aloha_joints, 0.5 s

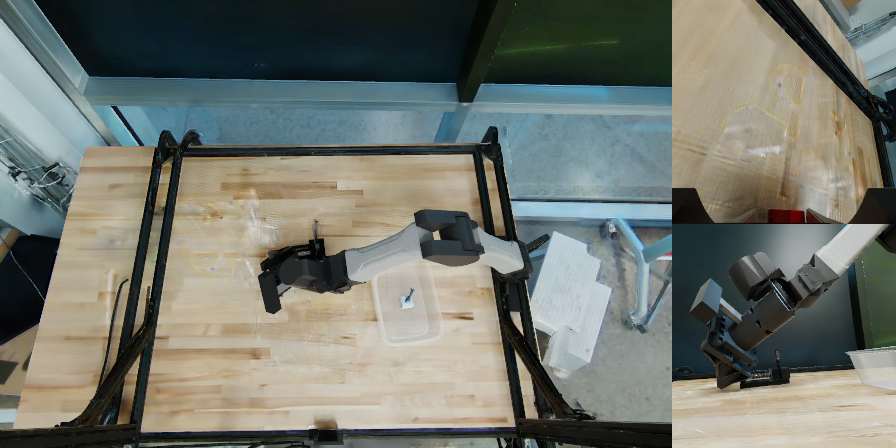R joints 6 136 91 11 24 -38, 595 -33 27, 80 -32 -50, 14 -71 69, 42. Camera 445 322 1072, -1 -40 -92, -100 1 0
[0.101, 2.365, 1.596, 0.184, 0.412, -0.656, 0.57]

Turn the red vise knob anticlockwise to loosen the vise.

[0.100, 2.371, 1.591, 0.210, 0.429, -0.663, 0.57]
